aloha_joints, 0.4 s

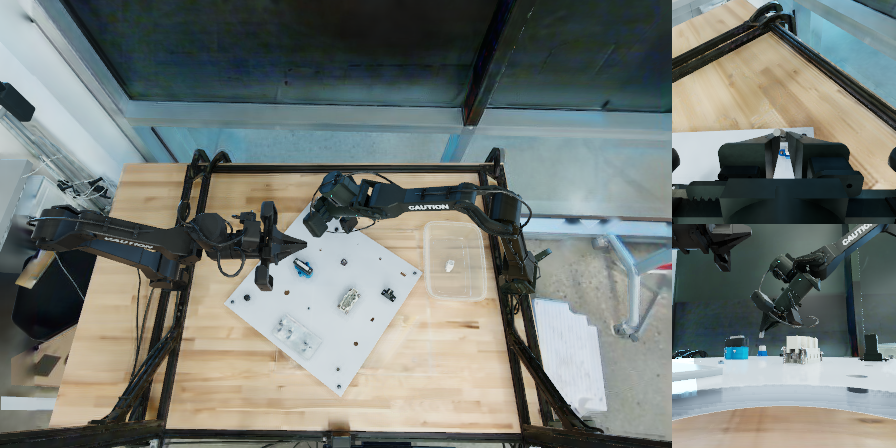R joints -16 118 86 -10 9 -162, 533 -183 115, 66 -35 -67, -56 -82 -13, 8. Camera 454 298 1027, 2 -42 -91, -100 -2 -2
[-0.284, 2.067, 1.508, -0.179, 0.152, -2.834, 0.10]

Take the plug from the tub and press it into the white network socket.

[-0.284, 2.090, 1.451, -0.091, 0.157, -2.826, 0.00]
